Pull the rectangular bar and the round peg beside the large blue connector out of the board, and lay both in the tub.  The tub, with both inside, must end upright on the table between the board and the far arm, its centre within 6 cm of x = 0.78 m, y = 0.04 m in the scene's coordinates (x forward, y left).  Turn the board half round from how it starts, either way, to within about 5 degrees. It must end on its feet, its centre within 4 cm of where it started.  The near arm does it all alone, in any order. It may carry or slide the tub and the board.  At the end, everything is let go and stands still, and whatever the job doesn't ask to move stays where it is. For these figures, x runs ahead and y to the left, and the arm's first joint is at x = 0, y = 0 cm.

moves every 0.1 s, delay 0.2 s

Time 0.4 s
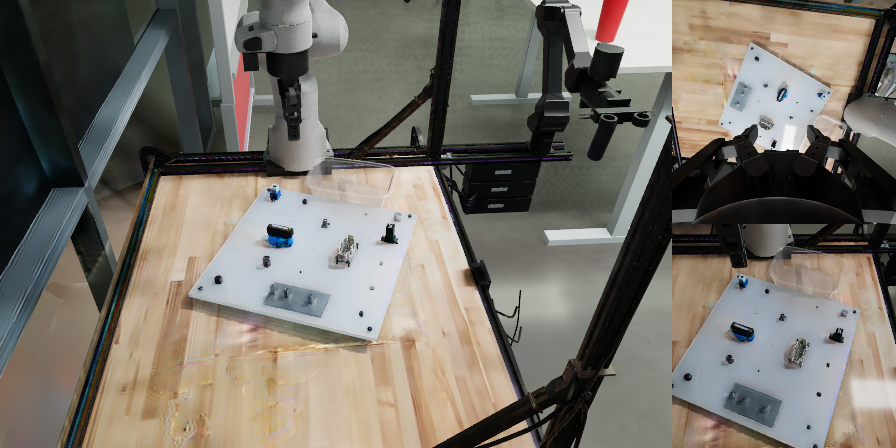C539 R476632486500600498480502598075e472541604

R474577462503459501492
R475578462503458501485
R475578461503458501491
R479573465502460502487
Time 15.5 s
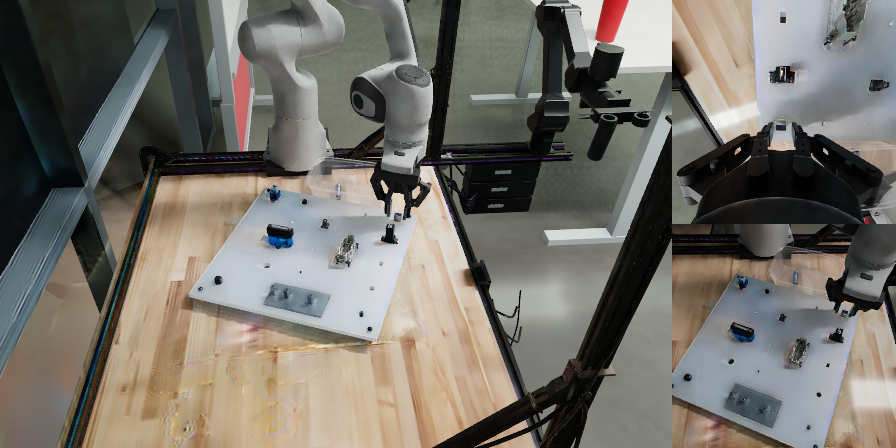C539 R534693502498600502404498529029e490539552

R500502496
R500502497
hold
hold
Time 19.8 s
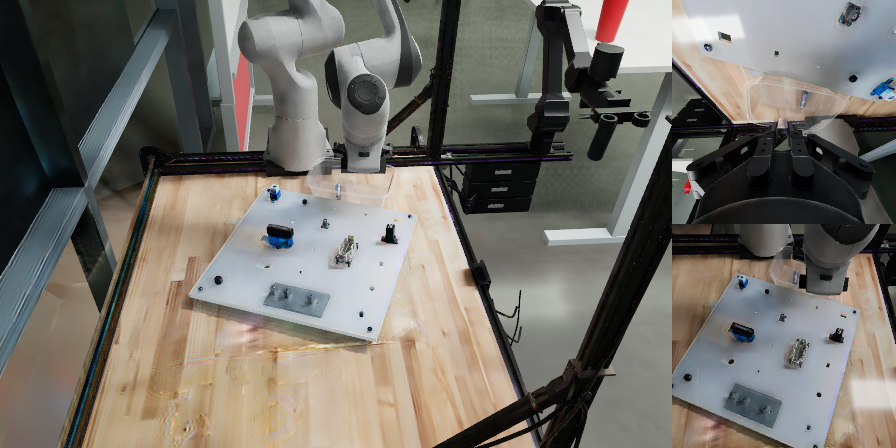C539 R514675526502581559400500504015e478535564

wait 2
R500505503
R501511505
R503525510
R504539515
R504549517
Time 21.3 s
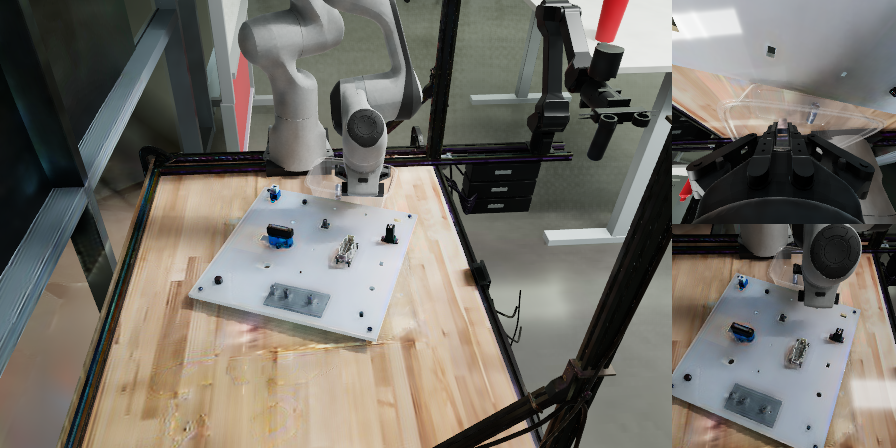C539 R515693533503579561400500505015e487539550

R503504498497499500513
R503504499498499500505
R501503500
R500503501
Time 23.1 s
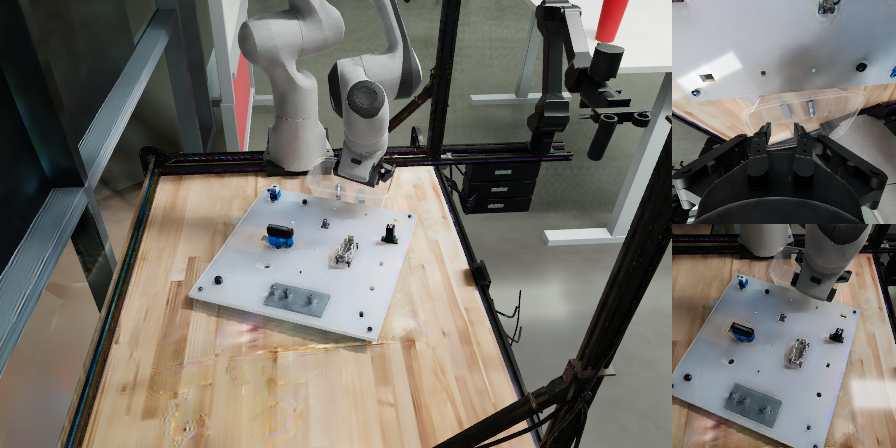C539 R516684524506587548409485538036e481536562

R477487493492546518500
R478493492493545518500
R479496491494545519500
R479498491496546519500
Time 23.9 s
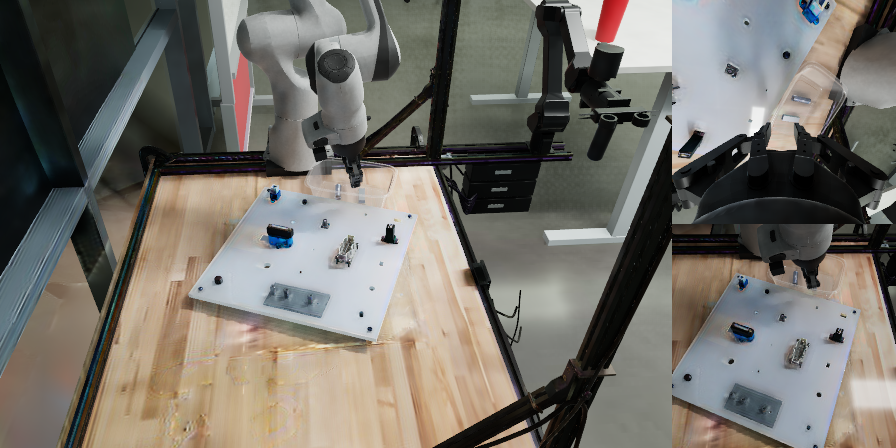C539 R508679518511594531482471594036e475535577

R486499494501526512500
R489499496501516508500
R491499497500509506500
R493499497500505505500
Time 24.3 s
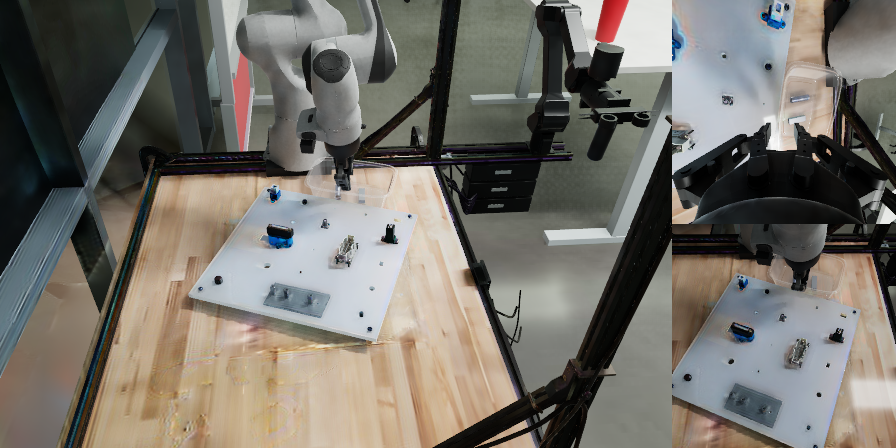C539 R504680516510595530516469594036e476535578

R494499498500503504500
R494499498500502504500
R494499498500501503500
R495499498
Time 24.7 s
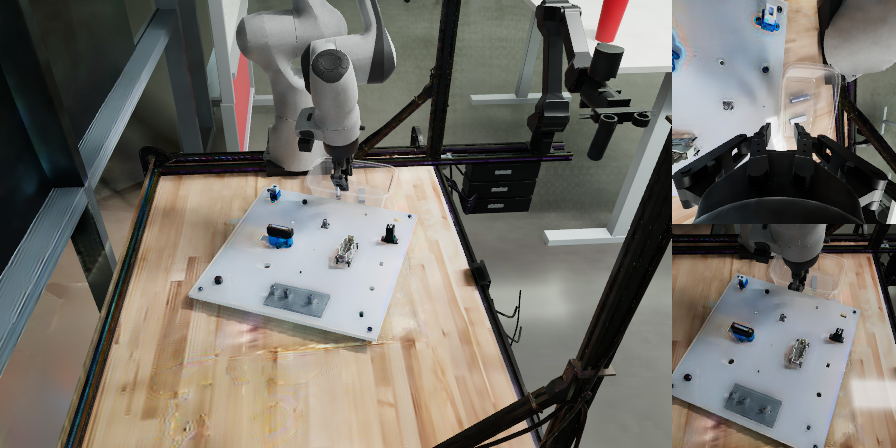C539 R504680516509595529521469593036e476535578

R497498498
R499498499
R501498499
R501498500
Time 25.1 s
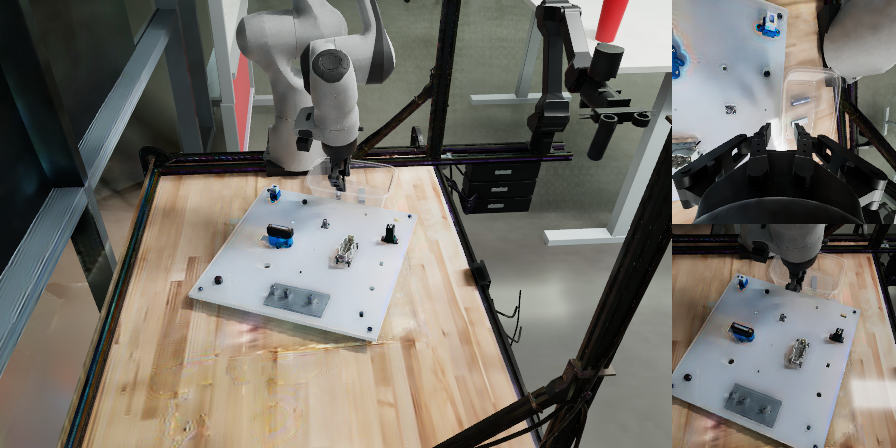C539 R502680516508595529523470593036e476535578

R501498500
hold
hold
hold
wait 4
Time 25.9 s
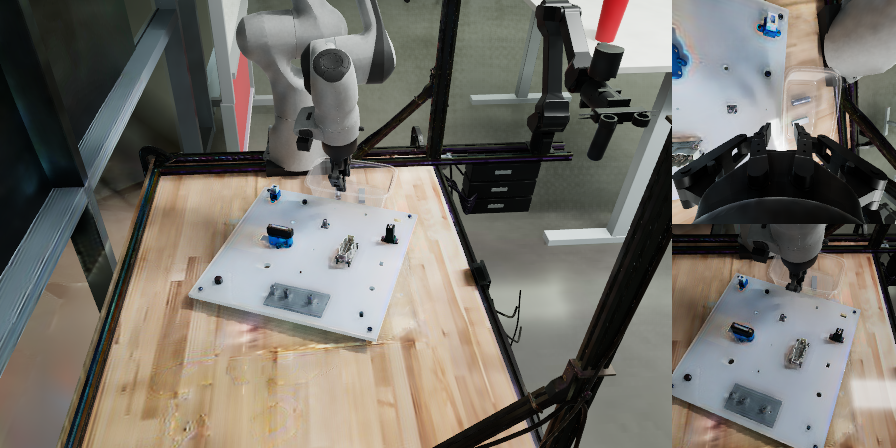C539 R502680515507595529523470593036e476535578

hold
hold
R500507503
R500515505
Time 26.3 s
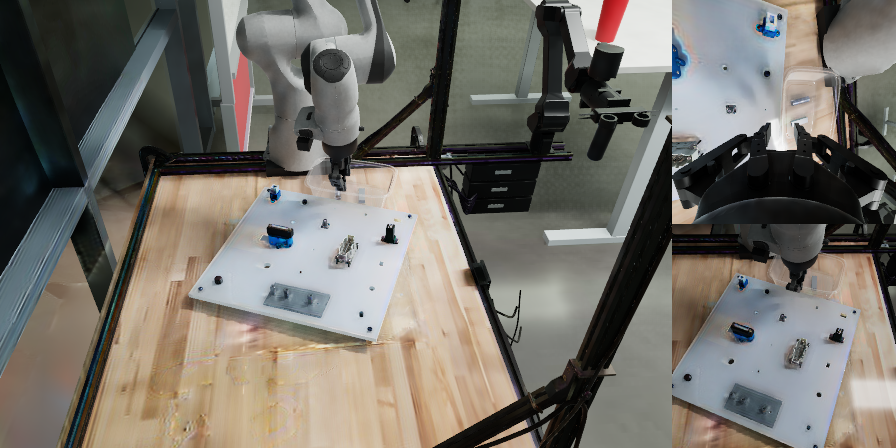C539 R502679516507595530523470592036e477535577

R500525508
R501534510
R502537511
R504535510
R504528508
R504522505
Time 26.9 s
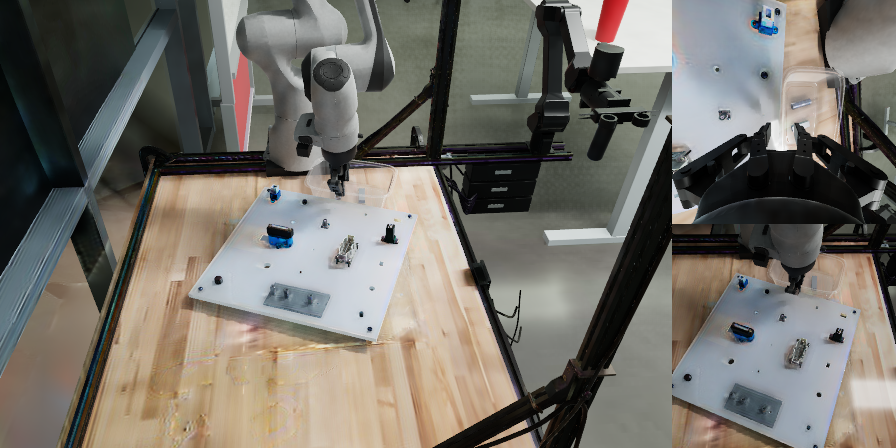C539 R502685518507595530524469592036e478535572

R503516503498500499482
R502511501498500499482
R502509501498500499485
R502507500498500499493
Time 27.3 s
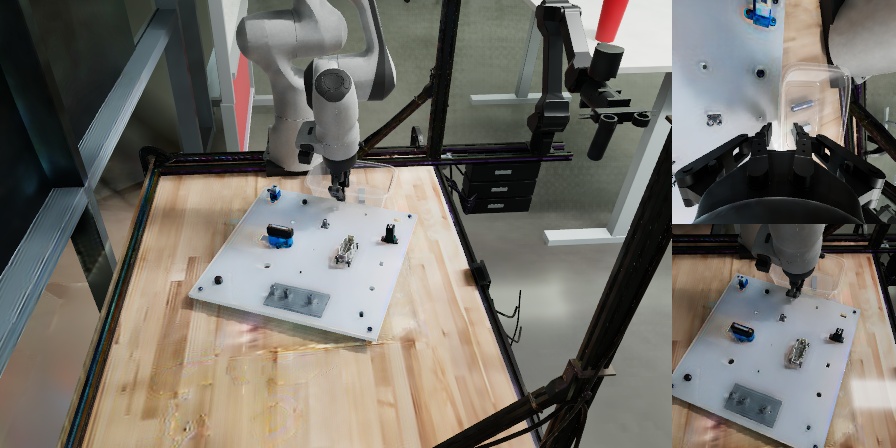C539 R502690520506595531524468592029e479535567

R502507500
R502507500
R502507501
R501506502
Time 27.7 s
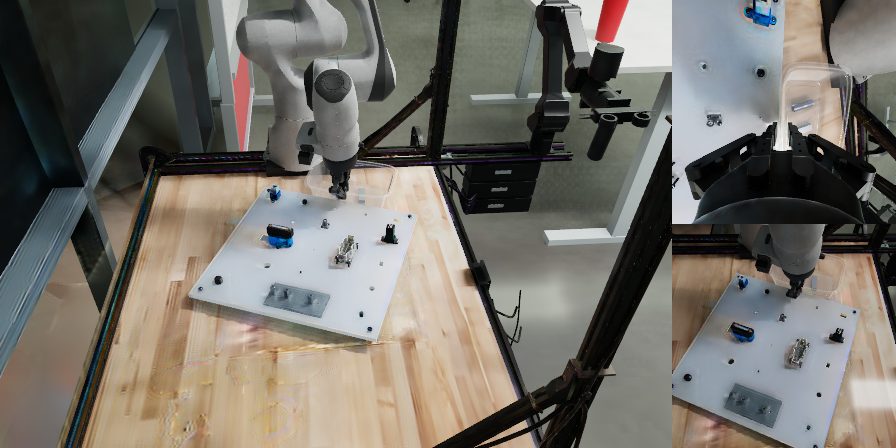C539 R502690519507595531525469592018e479535566

R500504502
R500501501
hold
R501500500
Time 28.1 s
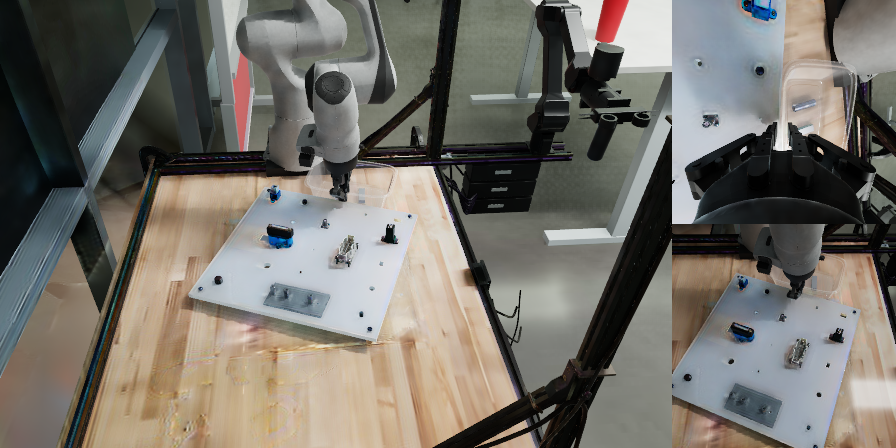C539 R503692520507595530524470592018e480535564

R501501502
R501502503
R501503504
R500503503
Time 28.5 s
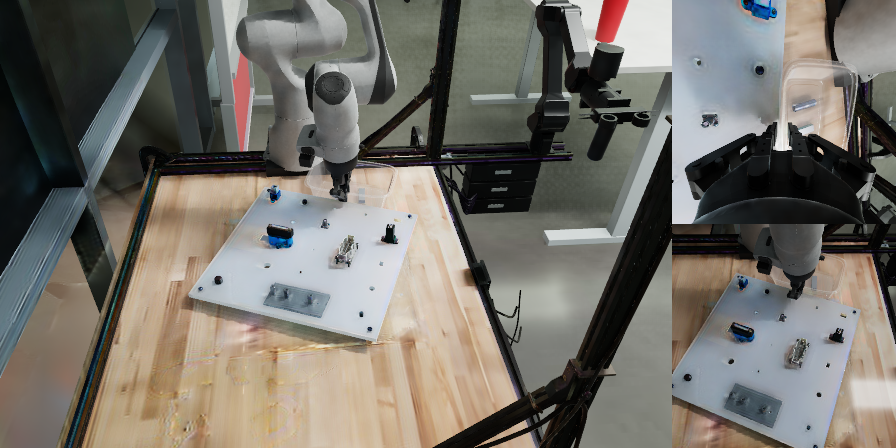C539 R503692520507595529524470592018e480535564

R500502502
R500501501500500500482
R500500500500500500482
R500500500500500500485
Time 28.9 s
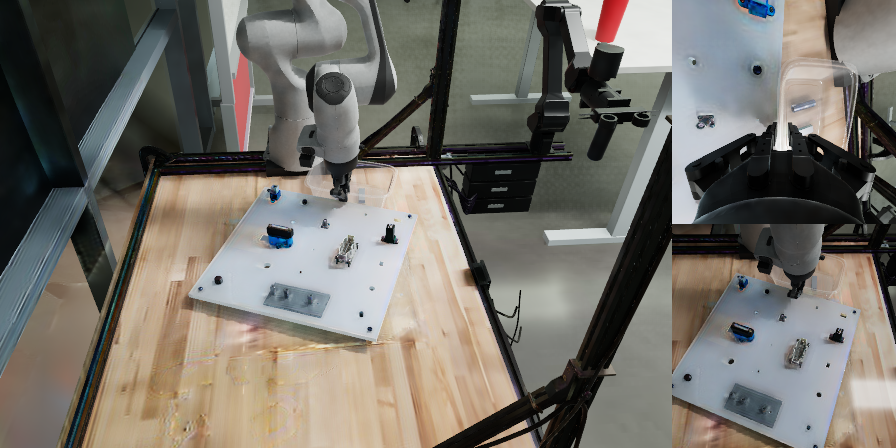C539 R503693521507595529524470592016e480536563

R500500501500500500490
R500500501500500500491
R500500501500500500491
hold
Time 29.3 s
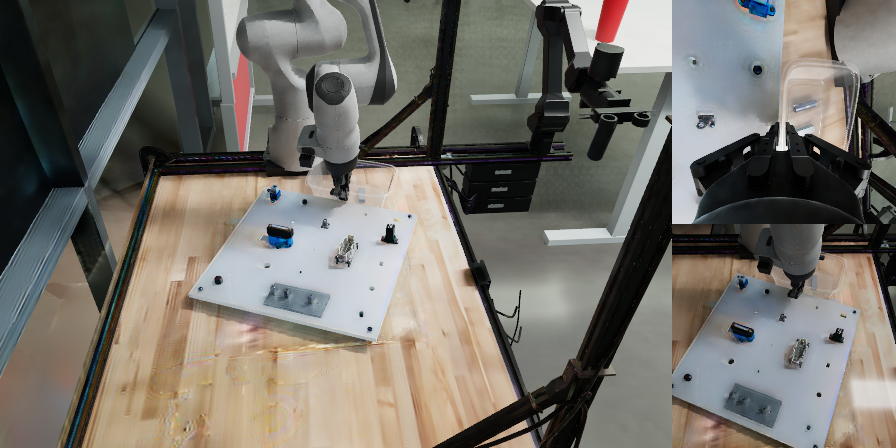C539 R503693521507595529524470592010e480535564

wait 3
R500494500
R500488499
R501472496501500499491
R501457493
R500434485503498499491
R498416476503497500491
R493418460502486501492
R489428446500475501493
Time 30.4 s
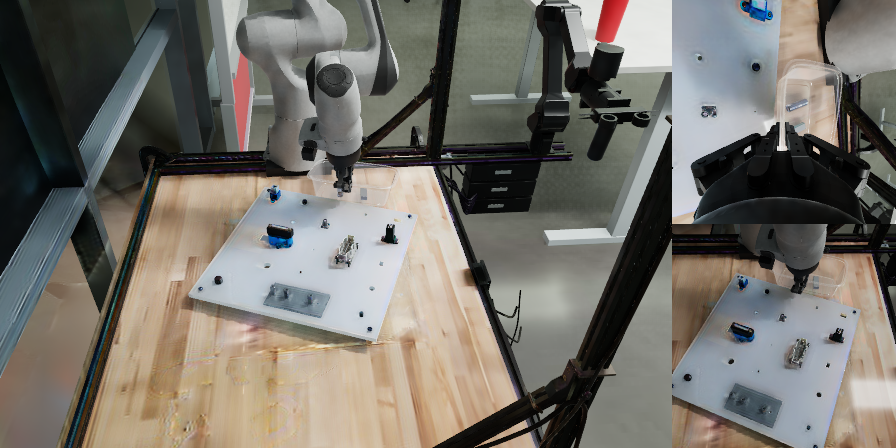C539 R505685520508594533520466592008e478535571

R486451442500465502493
R485472441502459502493
R484488441504456503493
R484496440505455504493
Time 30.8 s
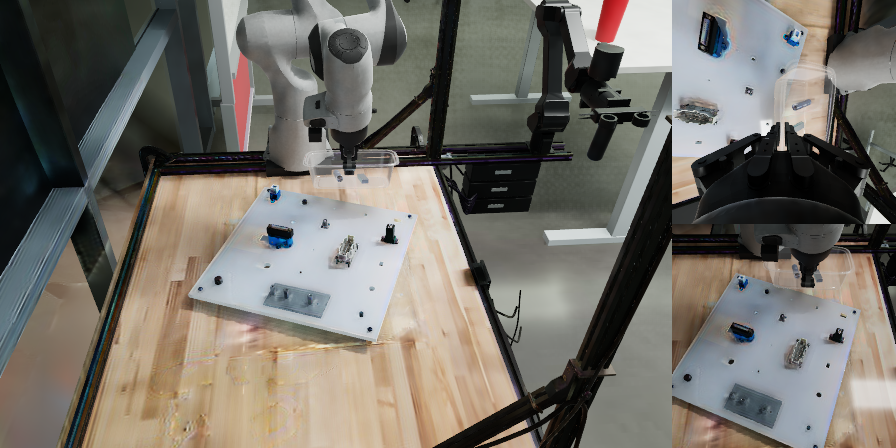C539 R505666507501595530496470595007e476535580

R485499438505454504493
R485499436505454504493
R485497435504454504493
R485495435503454504493
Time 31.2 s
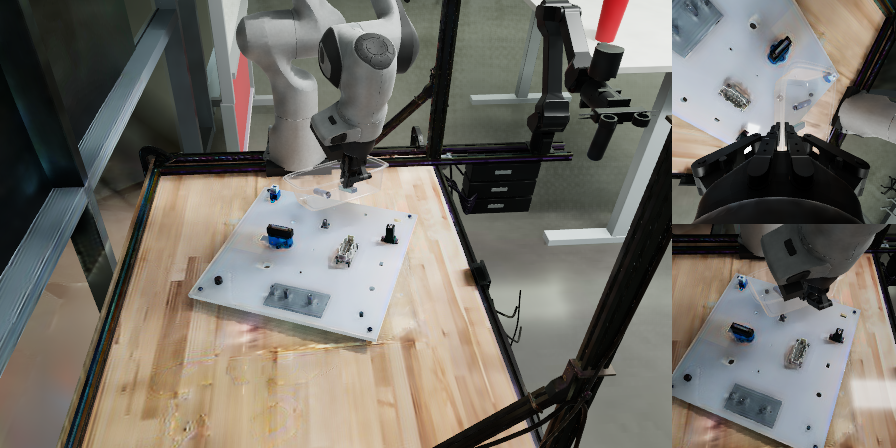C539 R504665491486596526453470583007e479535567

R485495434502454504493
R485495433501454504493
R485495432500454504493
R485496432500454504493
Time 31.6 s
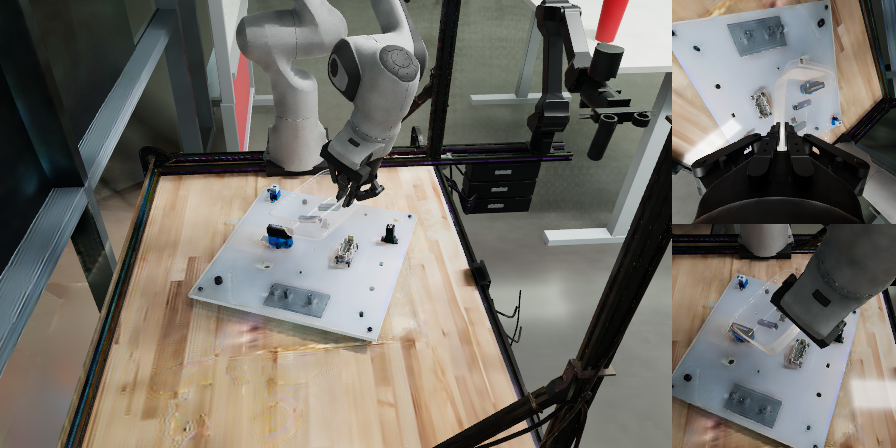C539 R503665475474595518420469552007e481537556

R484495431500454503493
R482495431500454503493
R480495430499455503493
R479495430499455504493
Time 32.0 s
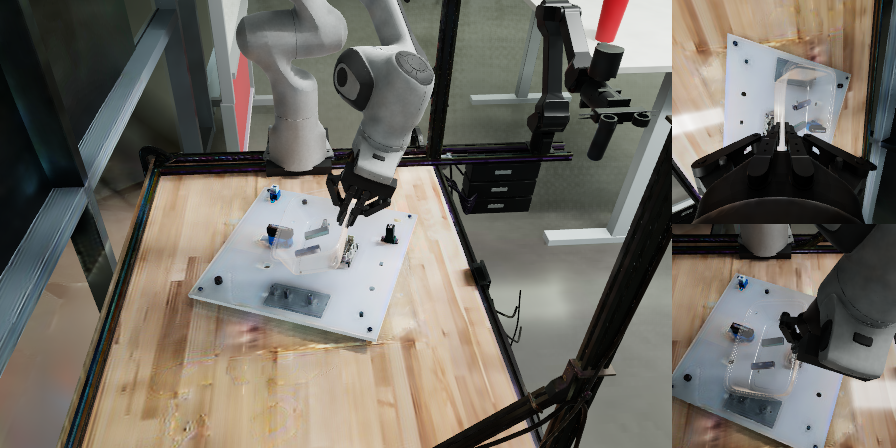C539 R503665459469595503405469508007e483539549

R479495430499455504493
R480495430499454504493
R480495430499454504493
R480495429498454504493
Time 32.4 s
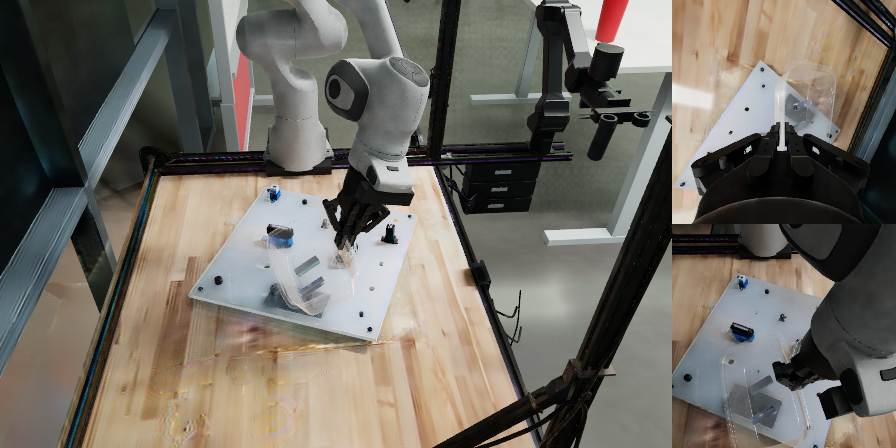C539 R502665443472595488412469464007e482541543

R480495429498454503493
R480495429498454503493
R481496430498454503493
R483497431498455503493
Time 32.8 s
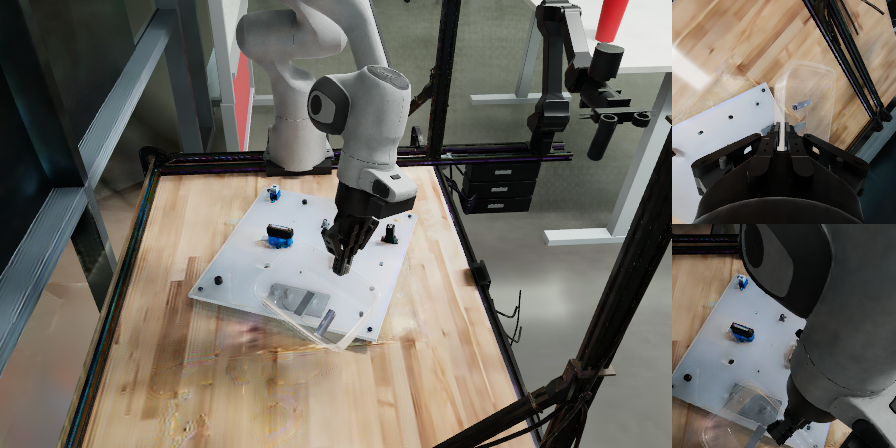C539 R501665426481595475439468428007e480544536

R485505431499455502493
R486513430499455502493
R486532441499465501493
R487548451499474500493
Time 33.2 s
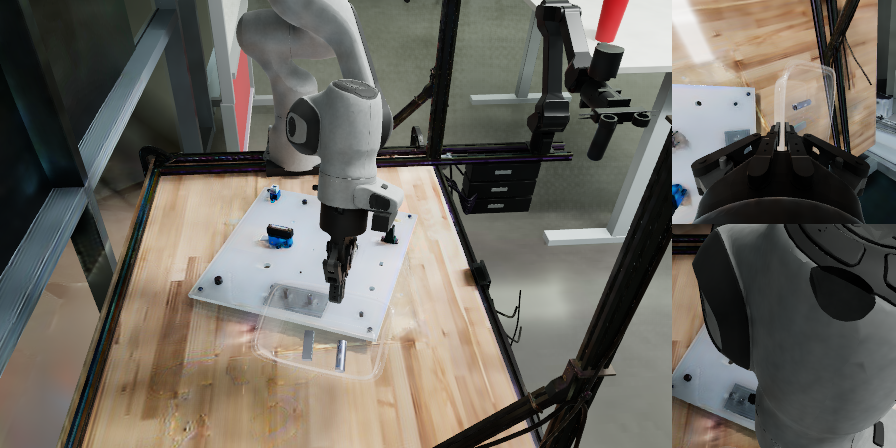C539 R499666411493594468479467408007e476549527

R488549466499486500493
R490544475499493500493
R490524480498497501493
R487507482497498502493
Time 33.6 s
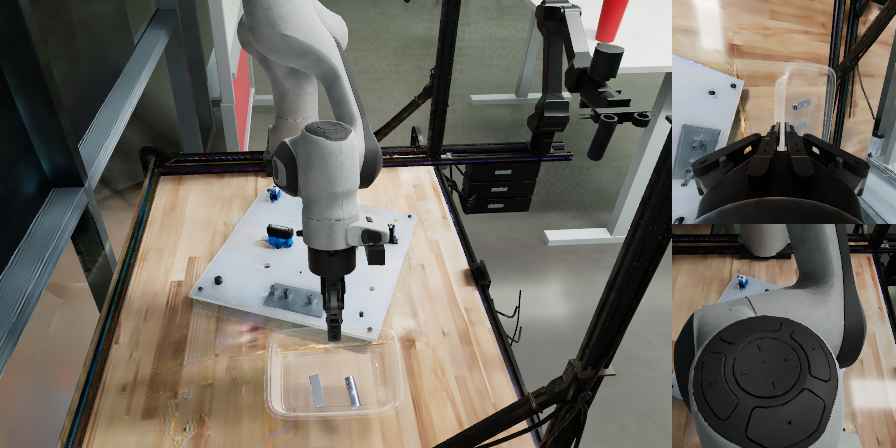C539 R499678402503595468504468405007e470559516

R485496483497499503493
R483492485498500503493
R483493487498500503493
R484494488498500503493
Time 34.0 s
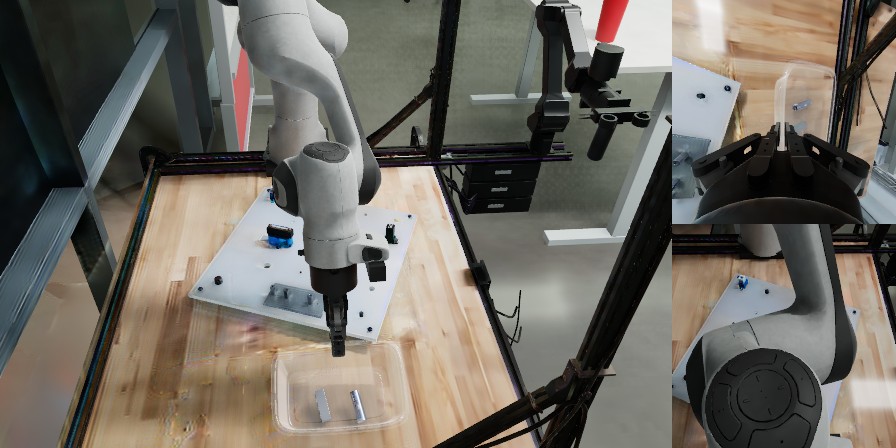C539 R500684400505594468505467406007e470563512

R484496490499500503493
R488499494
R493501497
R498502500
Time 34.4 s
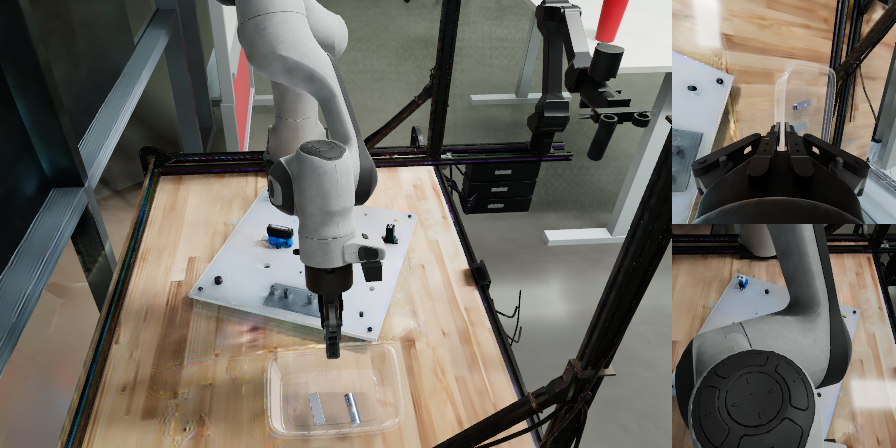C539 R497682397504594465507465406007e469563512

R501502501
R502501502
R502500501
R503499501
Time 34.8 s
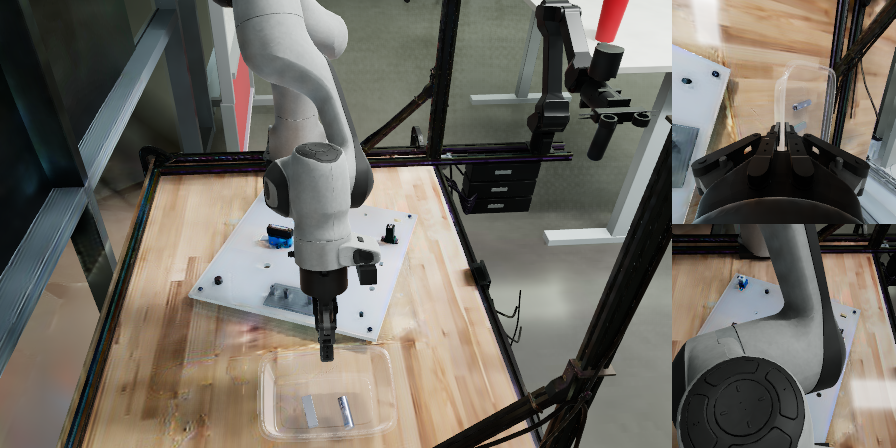C539 R495683397502594466507466406007e468564511

R503499501
R502499501
hold
hold
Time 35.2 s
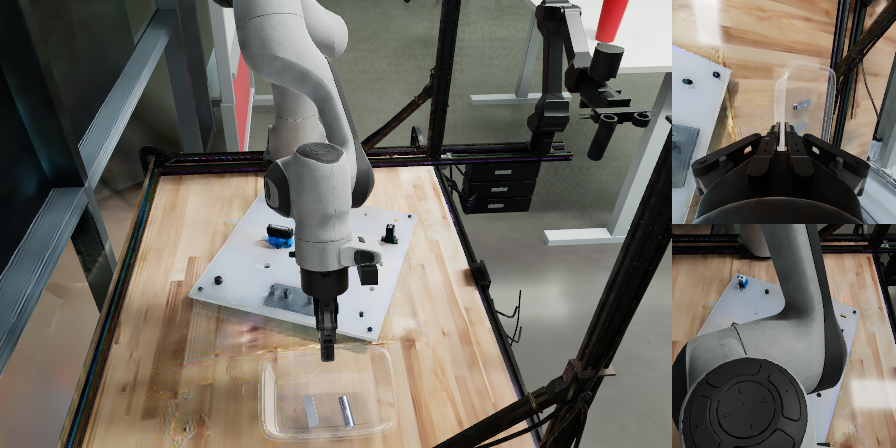C539 R496683397502594466507466406007e469564511

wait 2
R500506501499501500493
R500514501497501500493
R500522501496501500493
R500528501494501499493
R501529500493501498493
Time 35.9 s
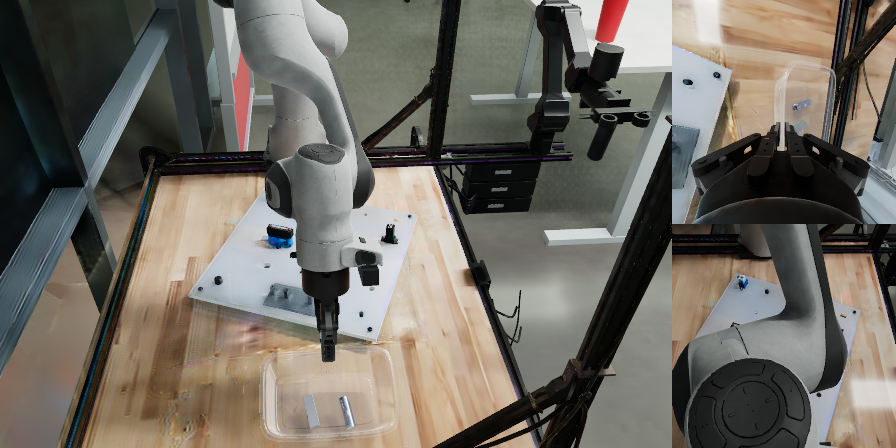C539 R496684397502594466507466406007e469564511

R501529502494501498493
R501525505497501498492
R501521506
R500517506500501498526
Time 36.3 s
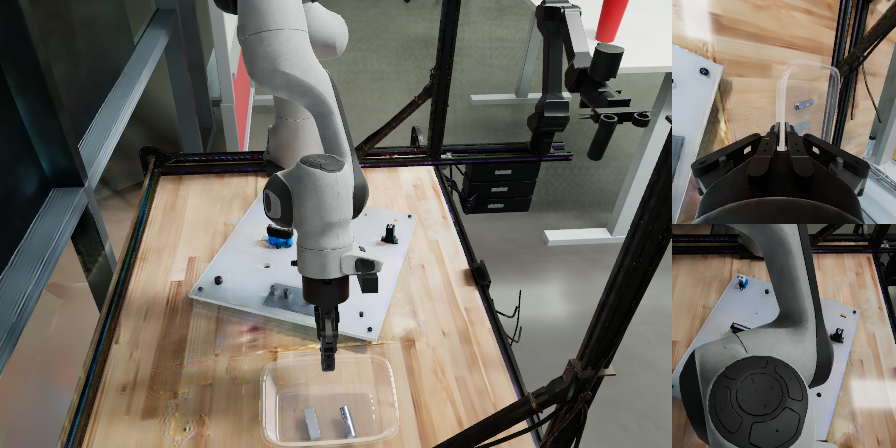C539 R496688396502592460507460408008e471567509

R500515506500501499526
R500515506500501499525
R501510504499501499517
R501503502499501499509
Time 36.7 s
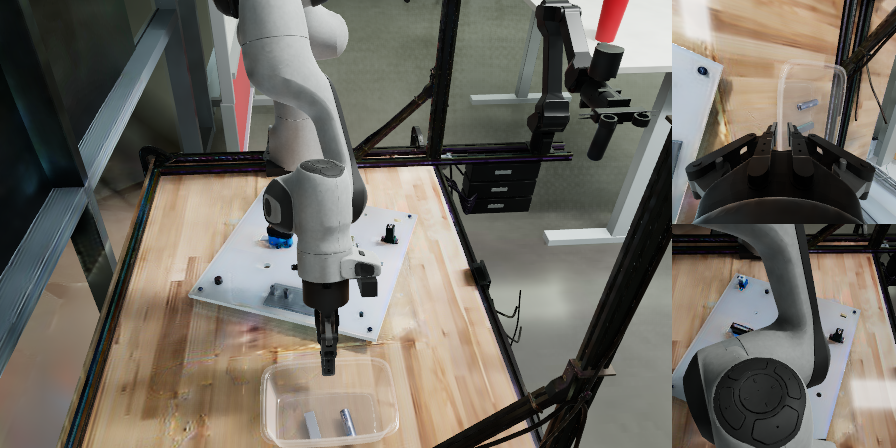C539 R496691396502592461507461408021e471568508

R500497500
R500494500
R499494500
R499494500
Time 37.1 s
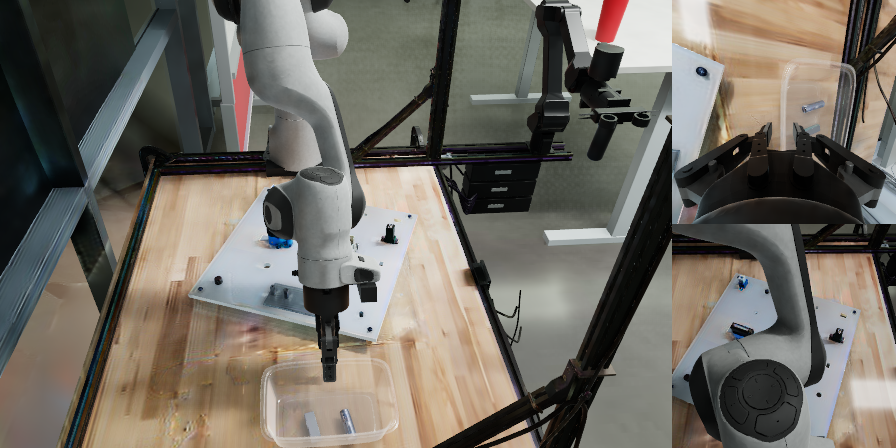C539 R496694397503592460506460408034e472569506

R499495501
R499496501
R499498502
R499493505
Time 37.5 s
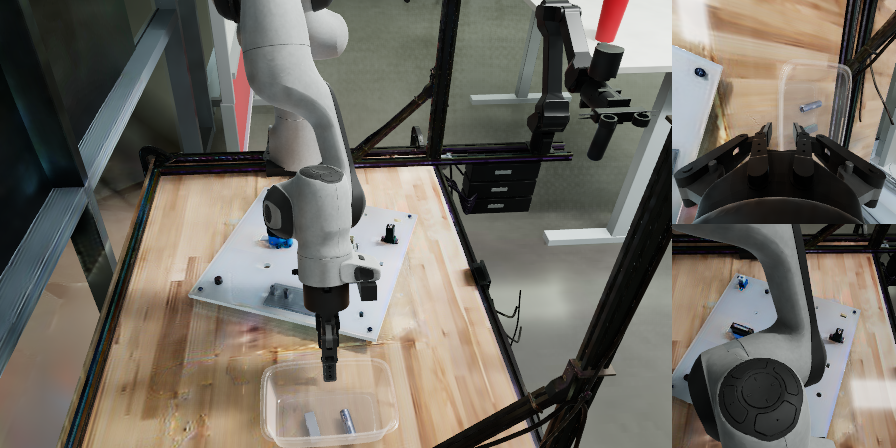C539 R496693396503591459506459409034e472569507

R499487508503500500500
R498470514505500501500
R498455519508500501500
R500450539511502500507
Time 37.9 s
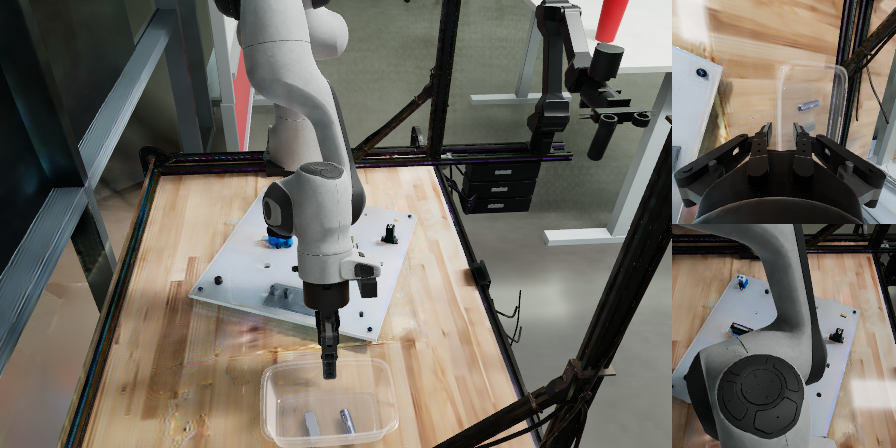C539 R496691397503591459506459409034e471567508

R502452557513504500507
R505467578514506500513
R508482590514507500508
R509493597514509500514
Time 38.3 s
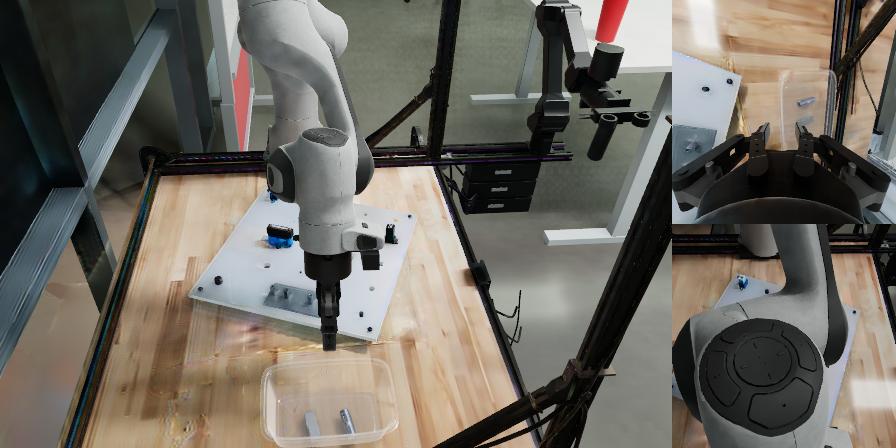C539 R496678404501594467501467406042e470558517

R509498599513511499508
R508497598513512499514
R507495596512512499508
R507493594512512499515
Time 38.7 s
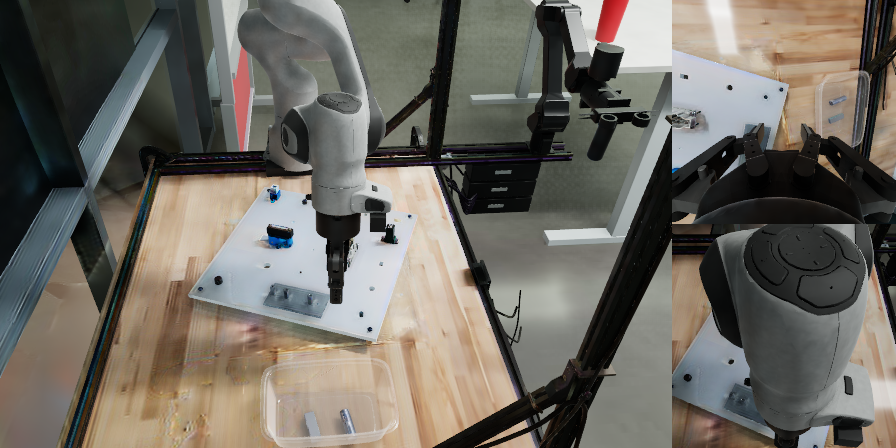C539 R500676429499598479493479403058e473547531

R507492592511512499509
R506500583511512499514
R505507574510511499508
R503514551508509499509
